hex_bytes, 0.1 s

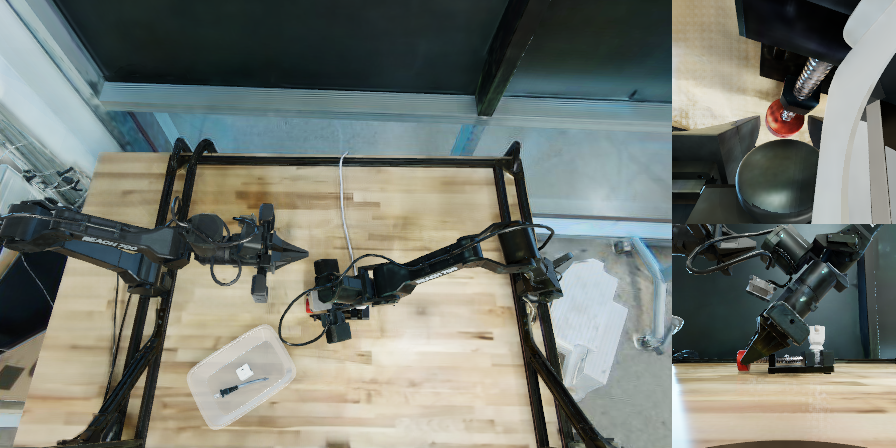R -54 996 247, -67 74 3, 18 19 -96, 45. Camera 1025, 0 91 42, 100 0 0

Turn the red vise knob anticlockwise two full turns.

7F180D7FF8017F971B7C0
